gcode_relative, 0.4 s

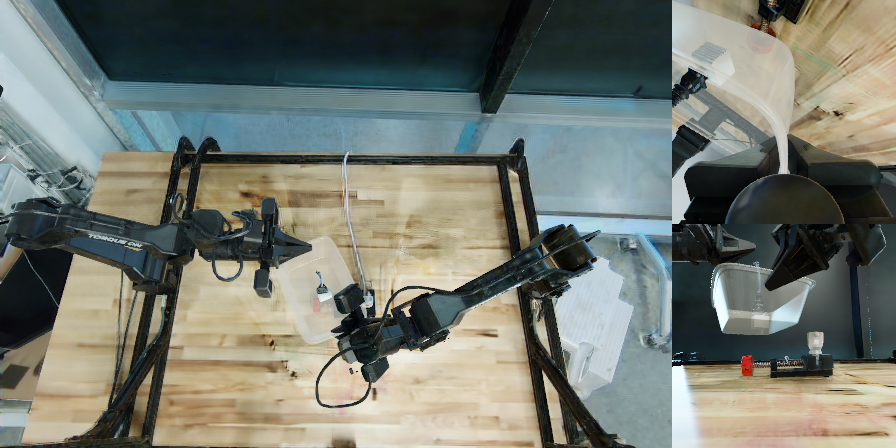R 481 137 133, 70 -12 -71, -36 79 -49, 5. Camera 477 303 1040, 1 -41 -91, -100 -2 0

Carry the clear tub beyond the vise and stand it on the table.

G91 G1 X44.7 Y-0.6 Z-14.5 A0.0 B0.2 C7.1 S0.0
